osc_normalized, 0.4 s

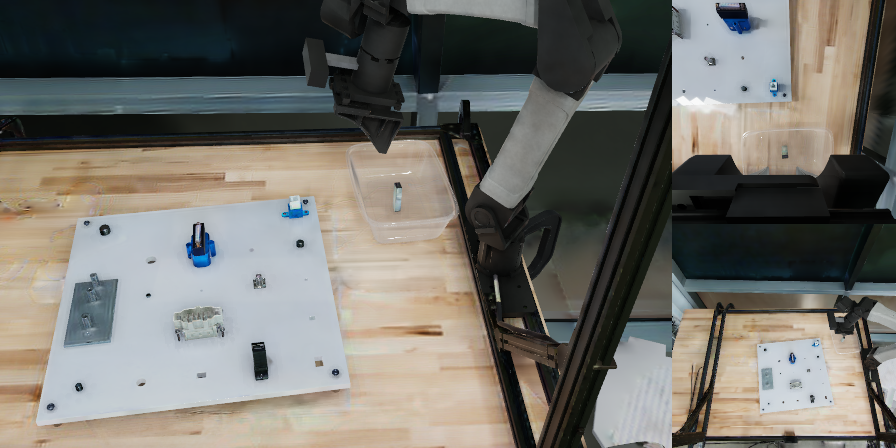R 167 -145 153, 24 0 -97, 7 -100 2, 41. Camera 264 754 762, -2 -76 -66, -100 3 0

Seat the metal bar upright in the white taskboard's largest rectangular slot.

[-0.061, -0.044, -0.147, 0.003, 0.133, 0.023, -0.13]
